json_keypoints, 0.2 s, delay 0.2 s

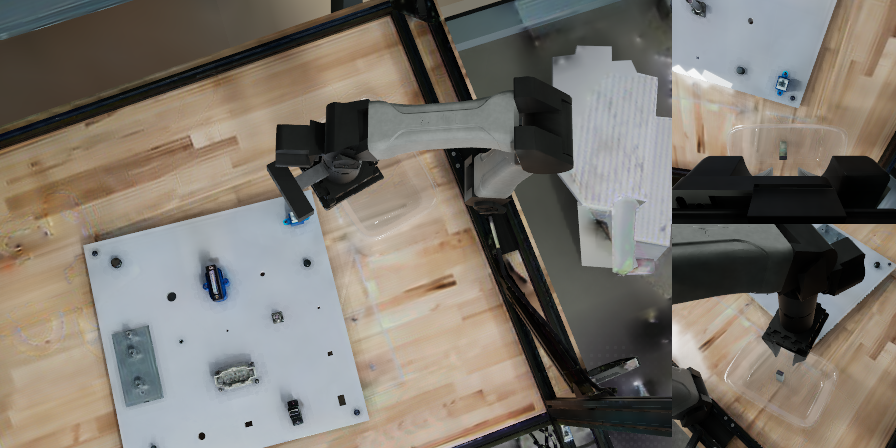R 190 -95 110, 6 1 -100, 19 -98 1, 37. Camera 349 219 1442, -7 -18 -98, -94 34 0
{"arm": {"points": [183.5, -95.9, 229.6, 184.8, -67.3, 109.6, 195.8, -123.2, 109.9]}}

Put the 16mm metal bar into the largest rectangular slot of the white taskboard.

{"arm": {"points": [180.5, -100.8, 207.7, 173.4, -72.3, 87.9, 184.9, -127.8, 87.4]}}
